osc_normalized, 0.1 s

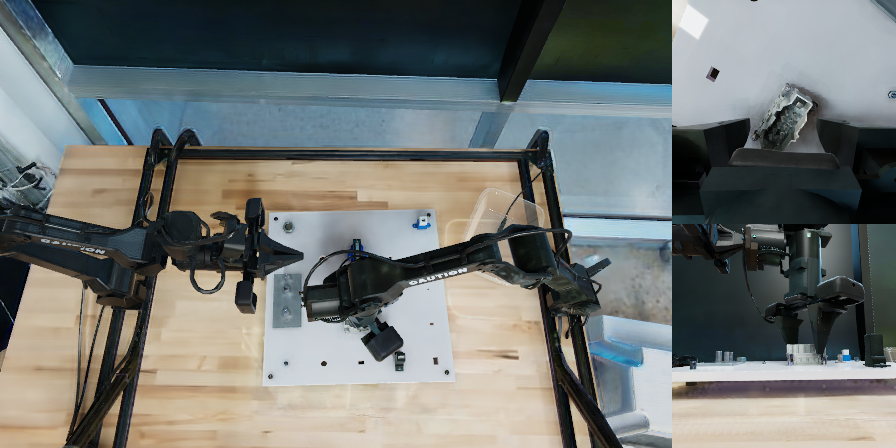R 430 49 57, 1 0 -100, 56 -83 0, 59. Camera 473 291 1042, 0 -42 -91, -100 0 0

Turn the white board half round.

[0.001, 0.000, -0.016, 0.000, 0.000, 0.000, -0.51]
